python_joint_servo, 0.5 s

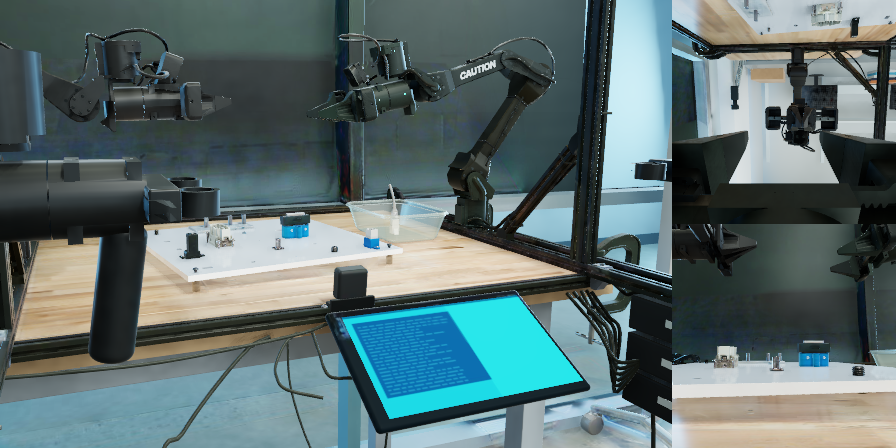R joints -6 54 35 7 -3 0, 352 -28 259, 97 -5 -22, 5 100 1, 72. Camera 802 1146 266, -38 -91 -18, -92 38 1
arm.servo_j([-0.104, 0.950, 0.611, 0.125, -0.050, 0.000])
arm.gripper.move(0.072)

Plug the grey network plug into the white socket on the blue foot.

arm.servo_j([-0.147, 0.793, 0.650, -0.321, -0.054, -0.010])
arm.gripper.move(0.057)
